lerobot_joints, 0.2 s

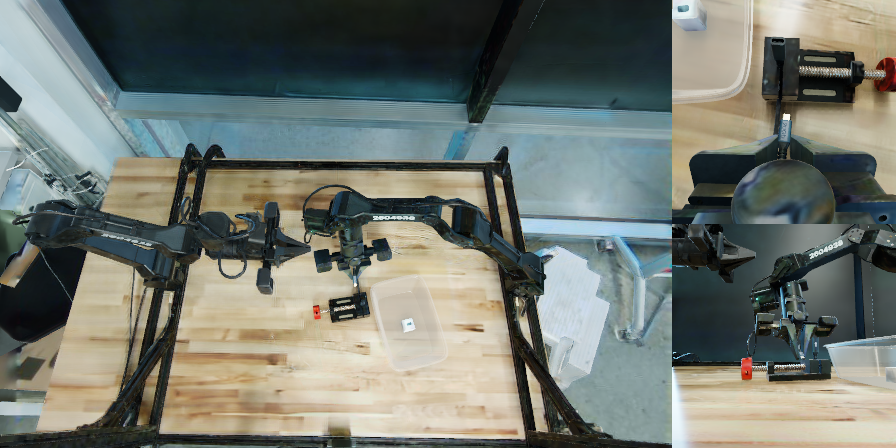R joints -10 138 118 -80 -23 65, 431 -9 46, -10 42 -90, 98 21 -1, 10. Camera 470 304 1034, 1 -42 -91, -100 -2 0
{"j1.pos": -10.4, "j2.pos": 138.5, "j3.pos": 118.1, "j4.pos": -80.2, "j5.pos": -22.8, "j6.pos": 65.2, "grip.pos": 13}

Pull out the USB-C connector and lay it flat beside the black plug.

{"j1.pos": -10.1, "j2.pos": 141.0, "j3.pos": 117.2, "j4.pos": -76.0, "j5.pos": -23.1, "j6.pos": 65.5, "grip.pos": 0}
